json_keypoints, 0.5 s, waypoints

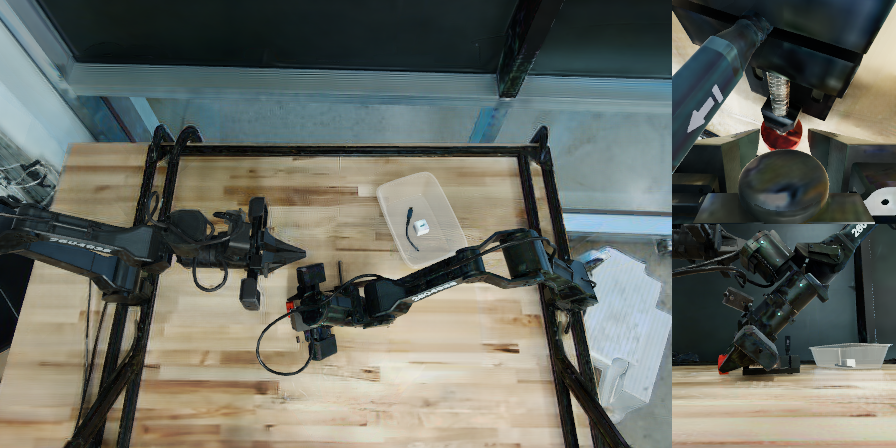R 568 40 26, 72 -18 -67, -17 89 -41, 42. Camera 467 297 1029, 1 -42 -91, -100 -2 -1
{"arm": {"points": [482.1, 60.9, 106.9, 573.4, 11.7, 39.0, 563.0, 67.5, 13.1]}}

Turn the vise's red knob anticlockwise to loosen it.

{"arm": {"points": [484.5, 59.1, 104.8, 574.7, 17.1, 33.9, 567.1, 58.3, 14.7]}}
